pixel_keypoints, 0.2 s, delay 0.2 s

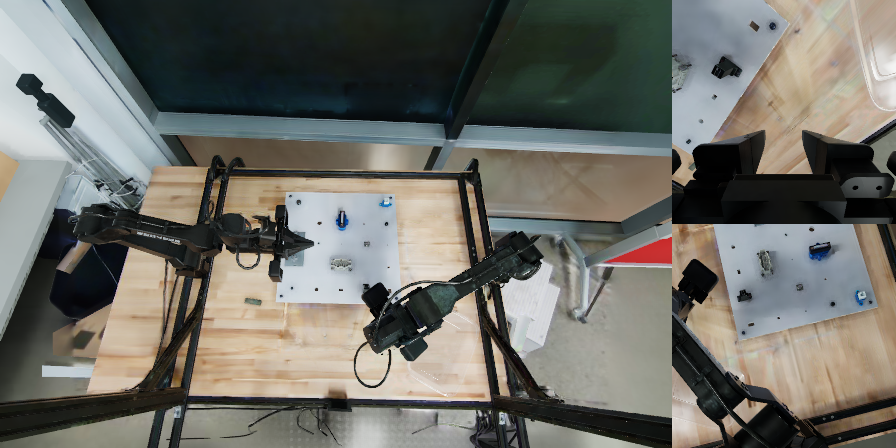R 123 257 837, -22 37 90, 59 79 -18, 39. Camera 1023, 1 -41 -91

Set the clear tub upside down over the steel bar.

R576641519556642520577668509
